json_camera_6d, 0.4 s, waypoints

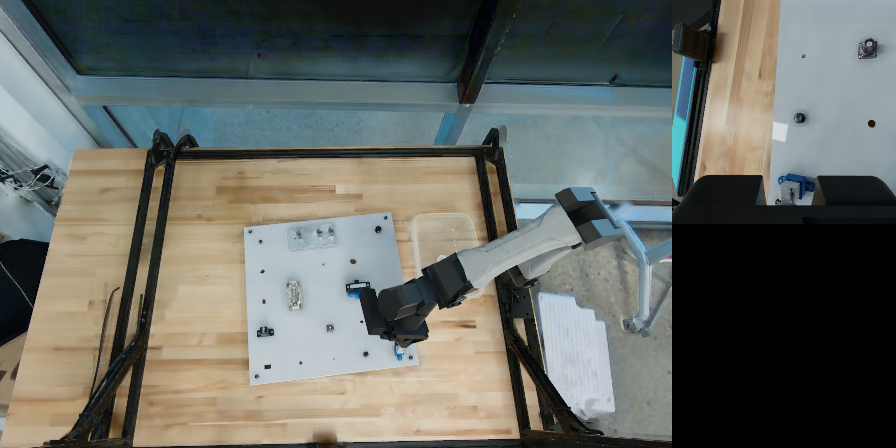R 150 259 949, -34 70 63, -17 -70 69, 7. Camera 1060, 1 -39 -92
{"arm": {"position": [0.150, 0.259, 0.949], "rotation": [-0.924, -0.129, -0.360, -0.170, -0.705, 0.689], "gripper": 0.007}}

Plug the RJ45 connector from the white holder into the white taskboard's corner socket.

{"arm": {"position": [0.160, 0.253, 0.953], "rotation": [-0.932, -0.126, -0.339, -0.154, -0.710, 0.688], "gripper": 0.000}}
